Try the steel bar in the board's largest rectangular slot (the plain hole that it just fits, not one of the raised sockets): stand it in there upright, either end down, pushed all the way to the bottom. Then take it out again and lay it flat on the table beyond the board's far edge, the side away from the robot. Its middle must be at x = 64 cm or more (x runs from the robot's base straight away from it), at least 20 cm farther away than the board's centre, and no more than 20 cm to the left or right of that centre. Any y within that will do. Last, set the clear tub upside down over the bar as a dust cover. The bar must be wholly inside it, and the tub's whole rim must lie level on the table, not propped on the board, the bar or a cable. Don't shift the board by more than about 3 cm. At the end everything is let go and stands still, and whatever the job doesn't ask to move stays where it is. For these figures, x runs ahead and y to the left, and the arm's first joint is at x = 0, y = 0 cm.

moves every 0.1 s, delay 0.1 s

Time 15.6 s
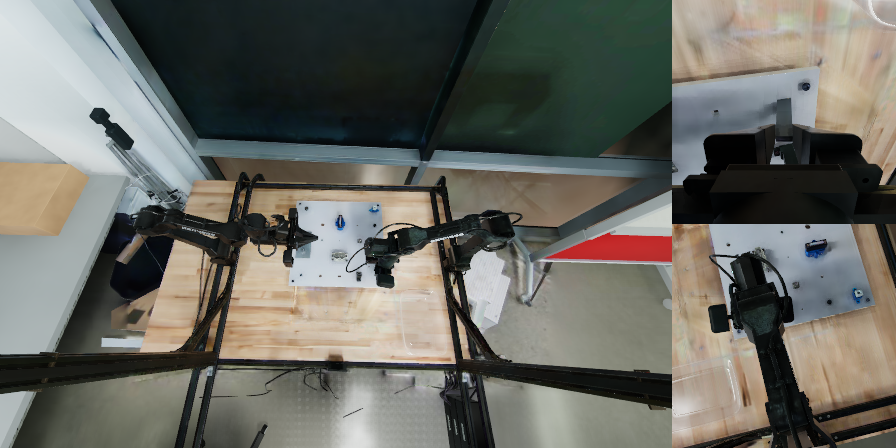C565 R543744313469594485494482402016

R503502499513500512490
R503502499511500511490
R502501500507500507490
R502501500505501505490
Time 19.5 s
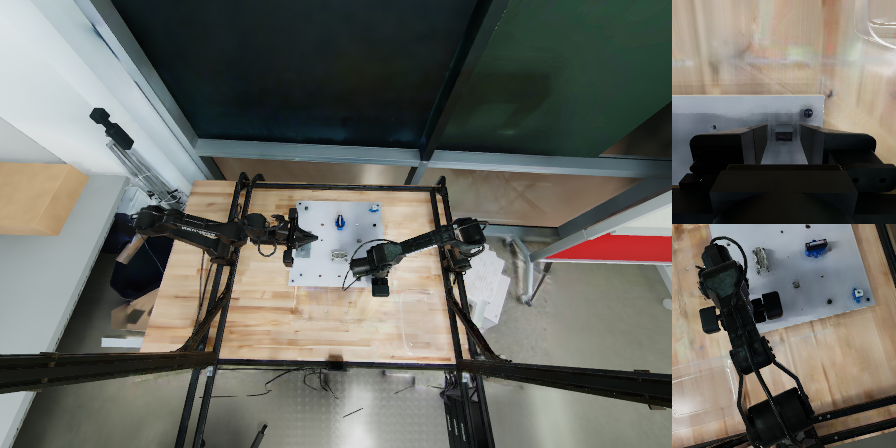C565 R547750312513599501497501400031

R502499500500500489469
R500500500500500497469
R499500499500500501482
R499500500500500501486
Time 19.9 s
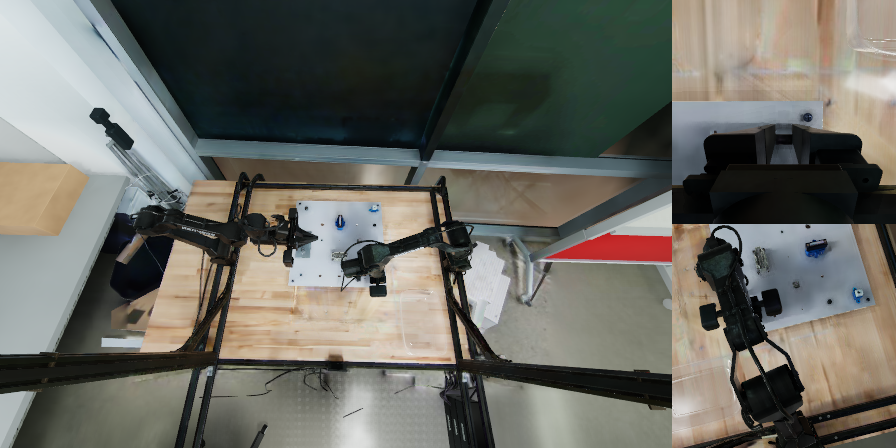C565 R548749312523597501497501400016

R499500499500500500485
R499500499500500500485
R499489500
R499478500
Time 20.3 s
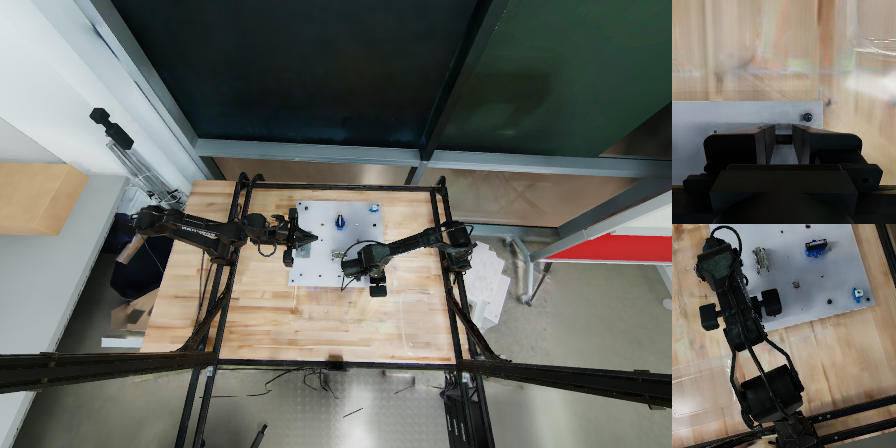C565 R548749312524597501497501400016

R498471500
R499469499500500502490
R495465496500500508490
R490461492500500513490
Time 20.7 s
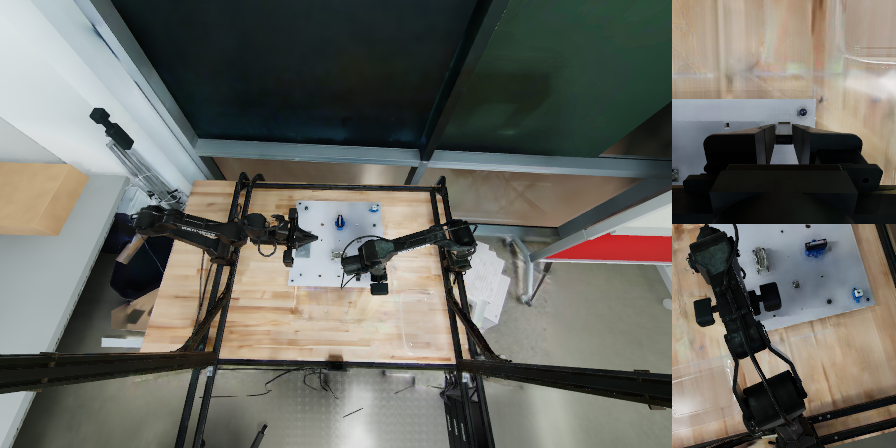C565 R546737311520598500497501400016

R492476494500500510490
R497492498500500504490
hold
hold
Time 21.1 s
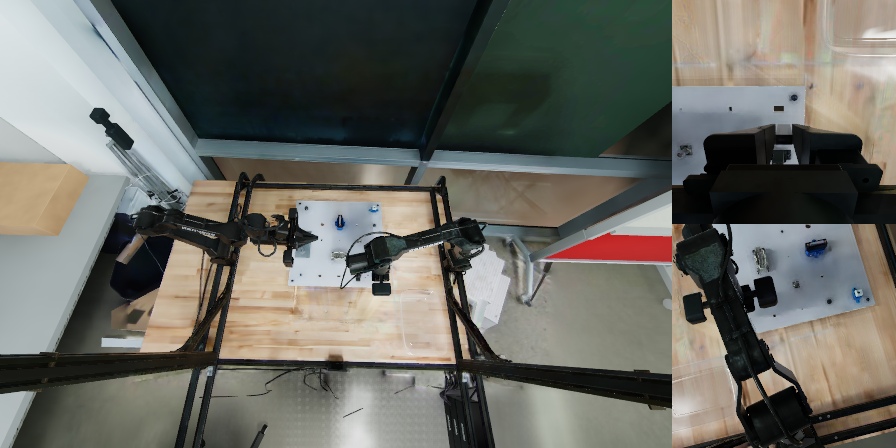C565 R545731309512599501497501400016

hold
R488493492500500506490
R476487483500500512490
R474486482500500513490
R473492485500501514490
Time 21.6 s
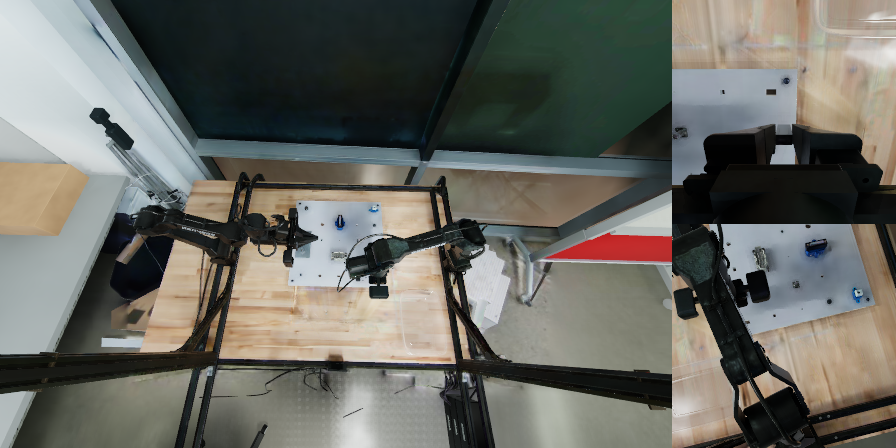C565 R537727305499600501497501400016

R470494486500500517490
R468498487500500519490
R469500488500500519490
R470503490500501519490
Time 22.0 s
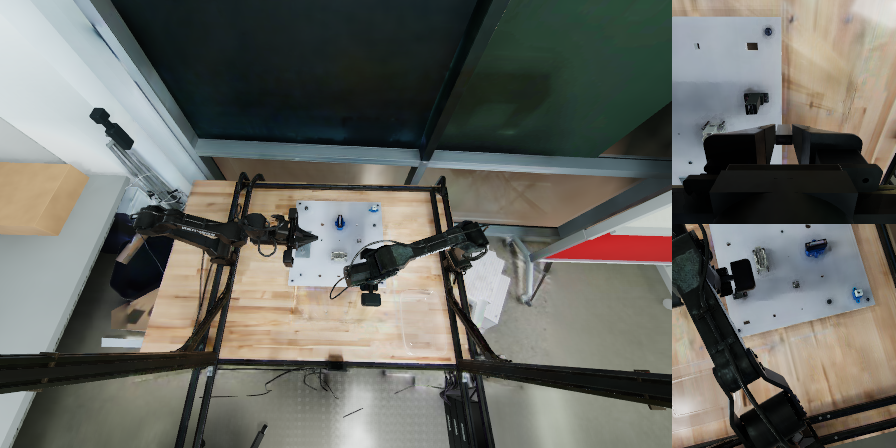C565 R525727300476597502497501400016

R470502490500500519490
R470502490500500519490
R470502491500500519490
R470502490500500519490
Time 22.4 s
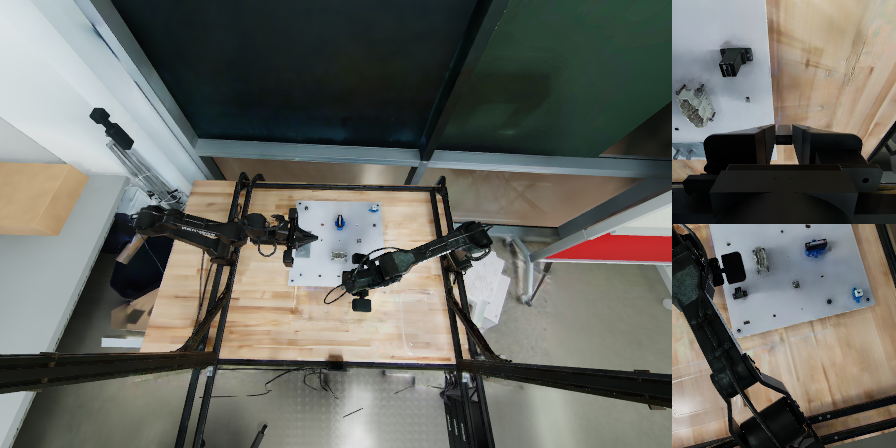C565 R513729296451587502496501400016

R469501491500501519490
R468501490500501519490
R467503491500500519490
R465505494500501517490
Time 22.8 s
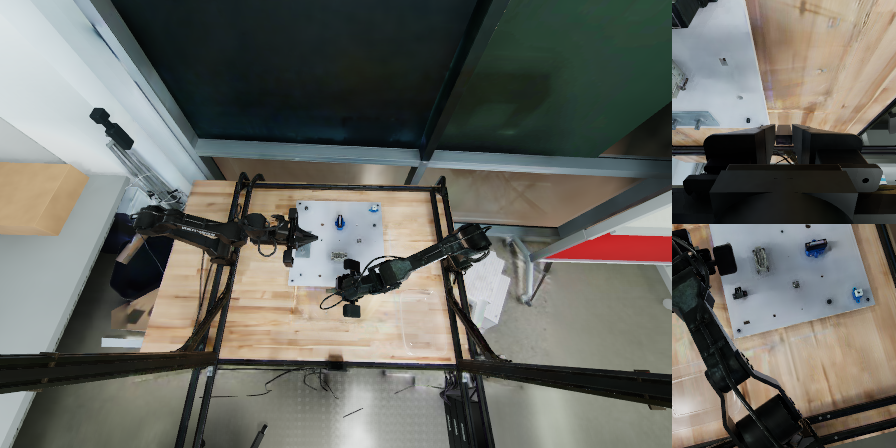C565 R500731293430572503496500400016

R464506495500501514490
R468505496500501512490
R468506498500501510490
R465508500500501508490
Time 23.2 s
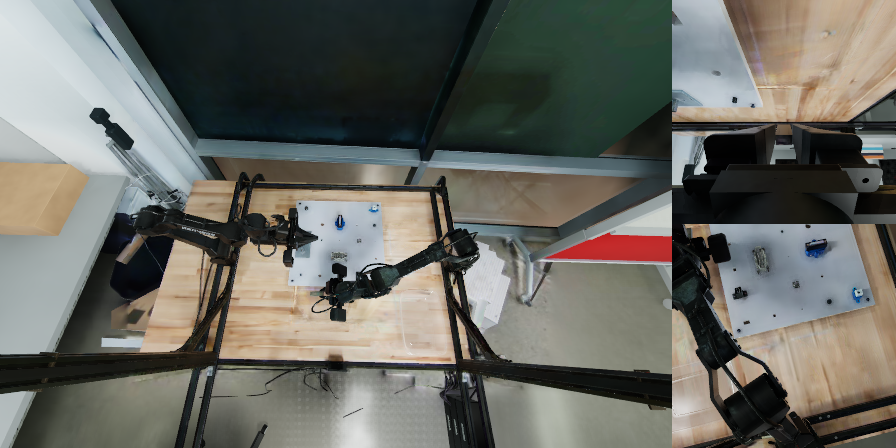C565 R486734291419559504495500400016

R465508501500501507490
R465509503500502506490
R465510502500502505490
R466509503500502504490
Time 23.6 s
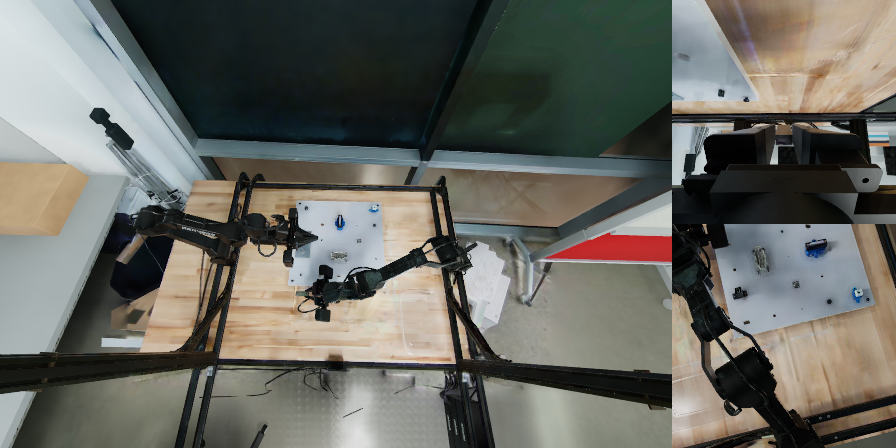C565 R472739293415552506492500400016

R466509503500502504490
R465510504500502504490
R467509504500501504490
R468509508500501503490
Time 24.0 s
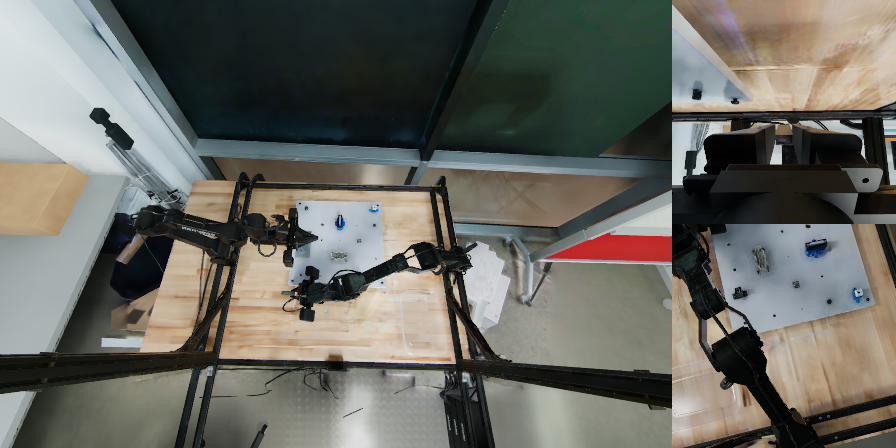C565 R461743294413549508490500400016

R469509511500501502490
R473508511
R479508511500500501490
R484504510
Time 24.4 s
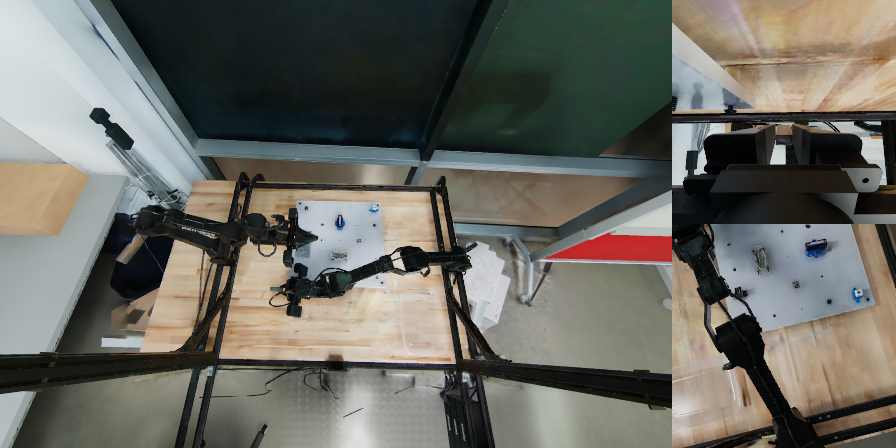C565 R448748299412546510489500401016

R487504509
R489503507
R491502506
R493501505
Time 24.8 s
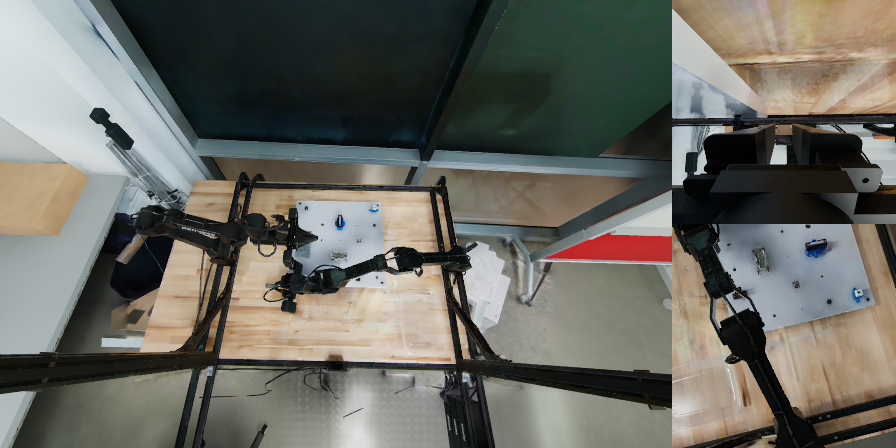C565 R444750302412546510489499401016

R494501503
R495500502
R496502502
R496502503
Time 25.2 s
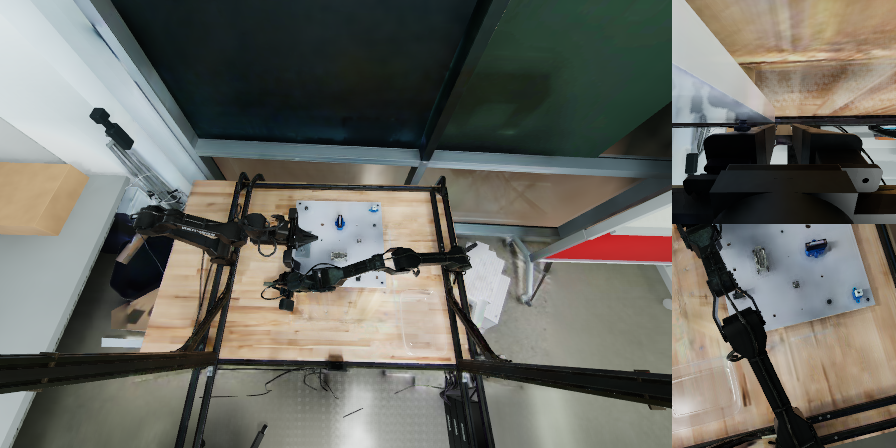C565 R442751304412546509489499401016

R496503503
R497501501501500500517
R499500501500500500517
R500500499500500500515
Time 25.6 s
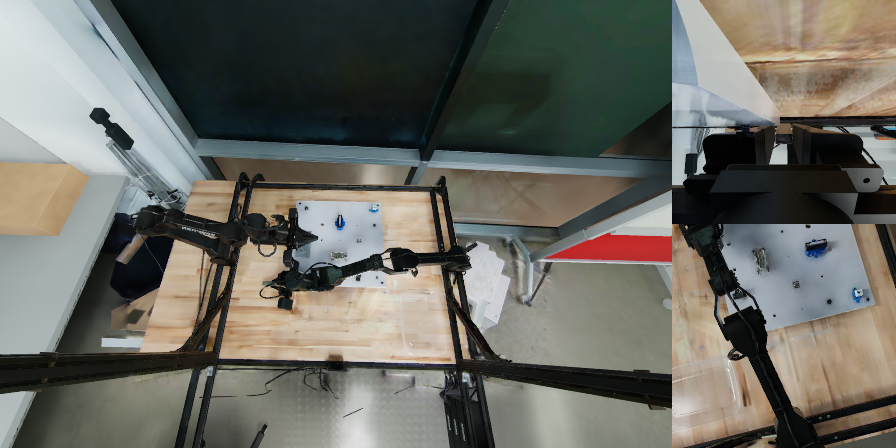C565 R441752304412546510489500401029

hold
hold
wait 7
R512495493500500500506
R524490485500500500506
